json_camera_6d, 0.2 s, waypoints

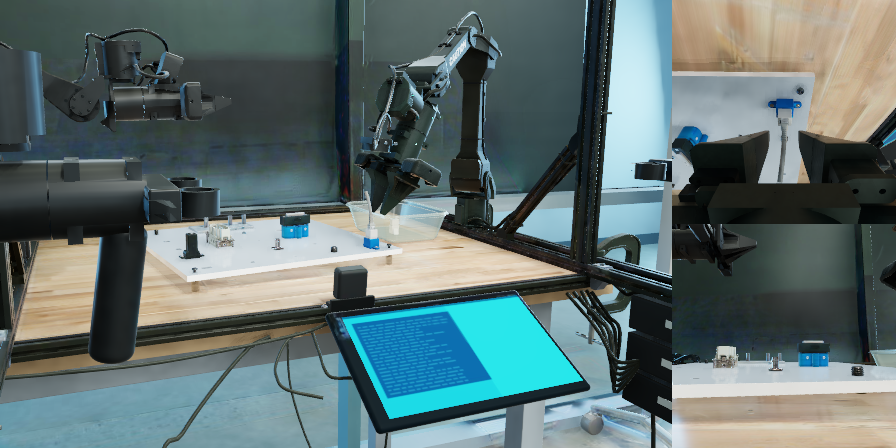R 78 -29 1101, -39 92 -5, 50 16 -85, 29. Camera 266, 1 -98 -18
{"arm": {"position": [0.078, -0.029, 1.101], "rotation": [0.772, 0.359, 0.525, 0.502, 0.163, -0.849], "gripper": 0.029}}

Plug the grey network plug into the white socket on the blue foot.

{"arm": {"position": [0.093, -0.067, 1.103], "rotation": [0.772, 0.368, 0.518, 0.497, 0.160, -0.853], "gripper": 0.030}}
